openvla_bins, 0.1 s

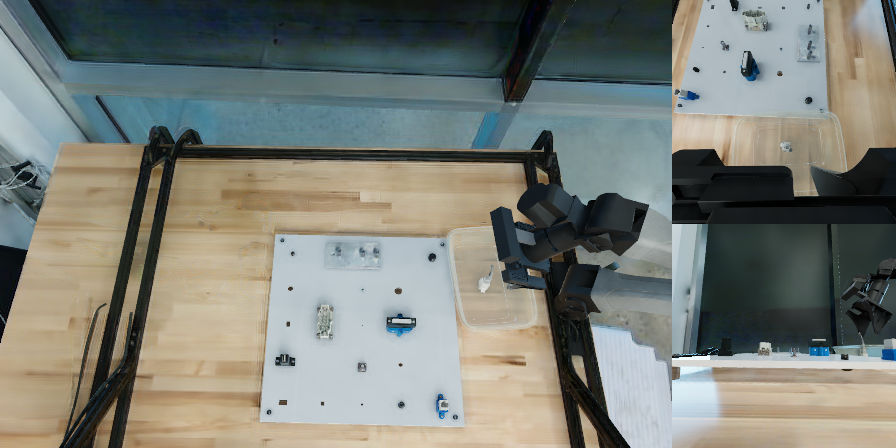R 340 87 956, -50 40 77, -3 -90 45, 73. Camera 1009, 1 -42 -91

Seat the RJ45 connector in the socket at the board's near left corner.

129 129 131 127 128 128 253
